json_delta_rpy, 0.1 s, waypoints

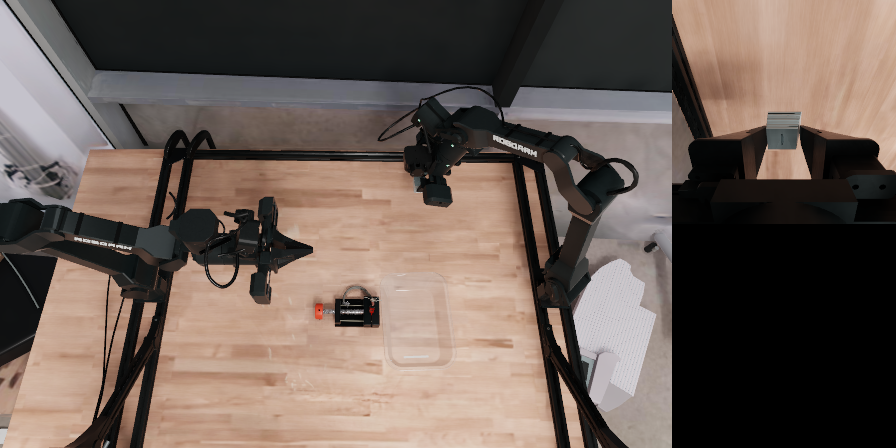R 298 -248 86, 30 2 -95, -5 100 0, 30. Camera 484 321 1057, 1 -43 -90, -100 -2 0

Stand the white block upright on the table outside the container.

{"arm": {"position": {"x": -0.5, "y": -16.2, "z": -47.0}, "rotation": {"roll": -0.1, "pitch": -0.9, "yaw": 0.5}, "grip": 0.22}}
